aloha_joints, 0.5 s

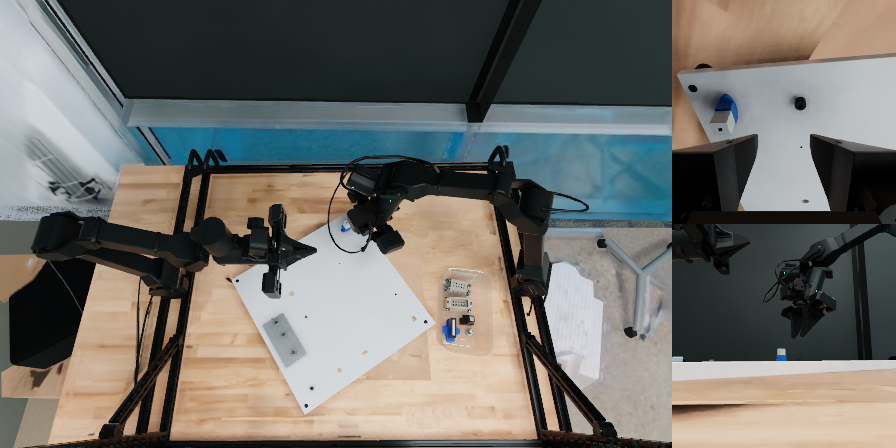R joints -20 114 92 -54 -14 -46, 418 -112 102, 30 14 -94, -46 89 -2, 40. Camera 478 300 1028, 2 -43 -90, -100 -1 -1
[-0.354, 1.988, 1.606, -0.949, -0.240, -0.811, 0.50]

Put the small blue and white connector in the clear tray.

[-0.398, 2.186, 1.892, -1.087, -0.251, -0.929, 0.49]
